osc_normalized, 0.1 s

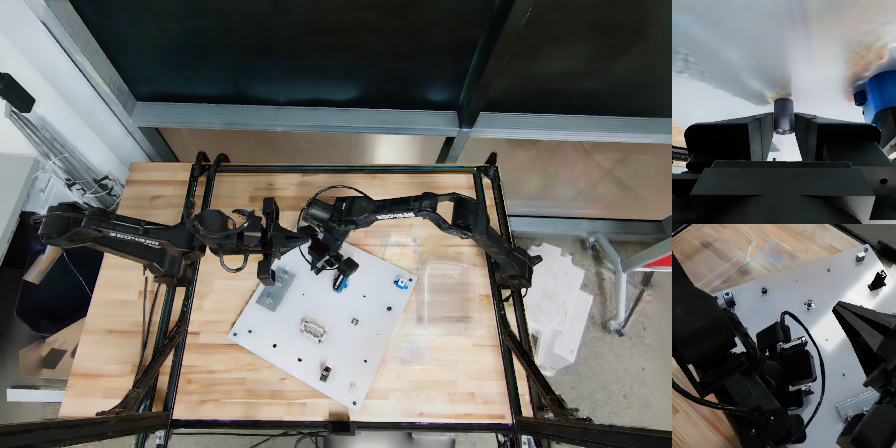R 531 -14 48, 43 51 -74, -76 65 1, 16. Camera 469 303 1037, 1 -42 -91, -100 -1 0

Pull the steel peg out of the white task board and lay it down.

[-0.030, -0.013, 0.053, -0.002, -0.003, 0.000, 1.00]
